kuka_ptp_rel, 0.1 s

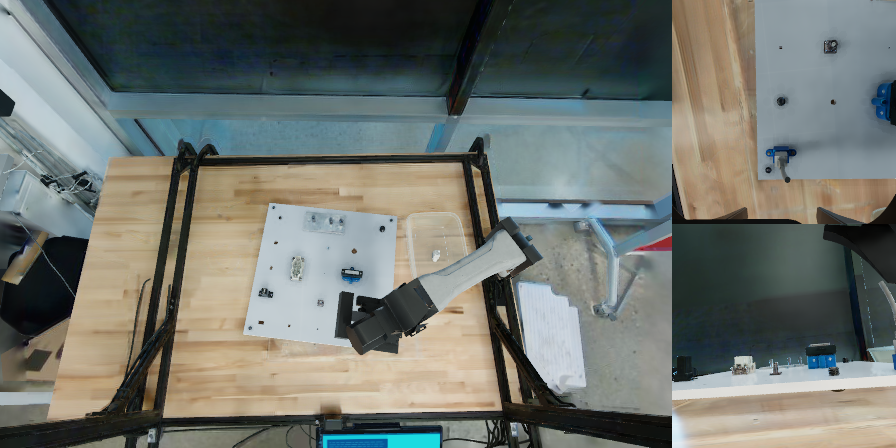R joints 28 112 107 -74 8 35, 333 179 147, 22 -3 -97, -13 -99 0, 59. Camera 456 296 1066, -1 -39 -92, -100 1 1

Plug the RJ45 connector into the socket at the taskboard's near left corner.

END
